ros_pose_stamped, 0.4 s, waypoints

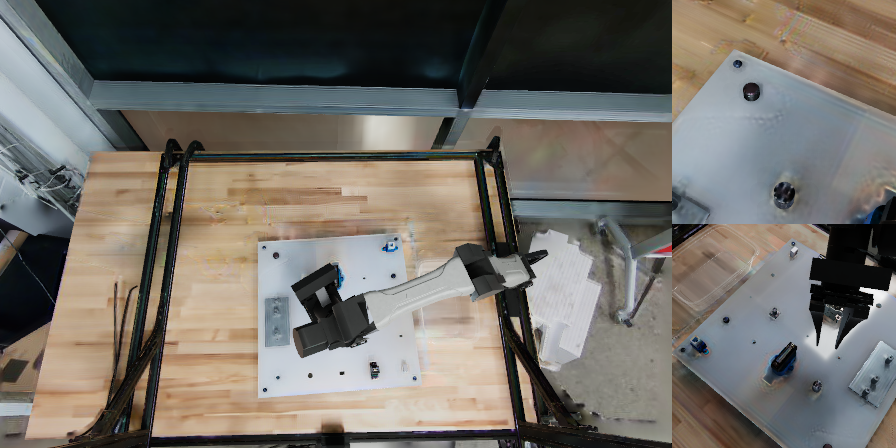R 497 68 101, 40 -66 -63, -85 -53 1, 29. Camera 471 268 1065, -2 -37 -93, -100 1 2
pose: {position: {x: 0.4966, y: 0.0683, z: 0.1014}, orientation: {x: 0.789, y: -0.438, z: 0.375, w: 0.213}}
gripper: {position: 0.0289}

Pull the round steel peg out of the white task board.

pose: {position: {x: 0.4987, y: 0.0651, z: 0.1017}, orientation: {x: 0.782, y: -0.439, z: 0.384, w: 0.220}}
gripper: {position: 0.0286}
